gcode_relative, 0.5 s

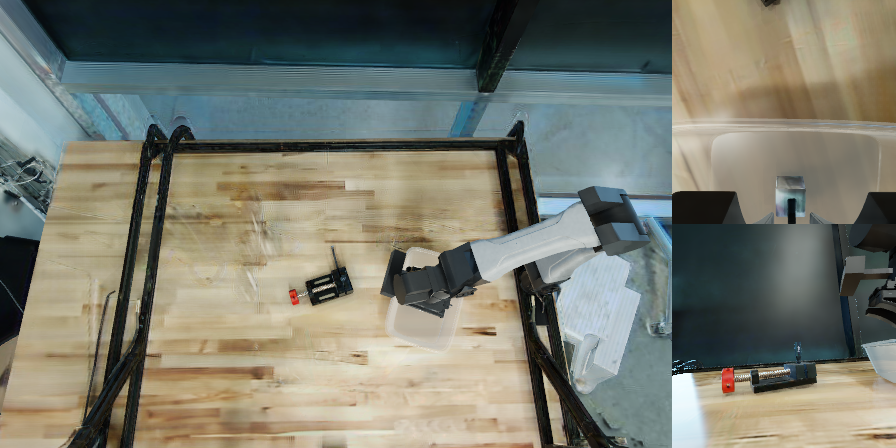R 243 55 42, 18 -6 -98, -30 -95 1, 30. Camera 467 282 1073, -1 -38 -93, -100 1 1

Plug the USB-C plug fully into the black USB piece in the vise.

G91 G1 X0.2 Y-0.3 Z0.3 A0.0 B0.0 C0.0 S29.8
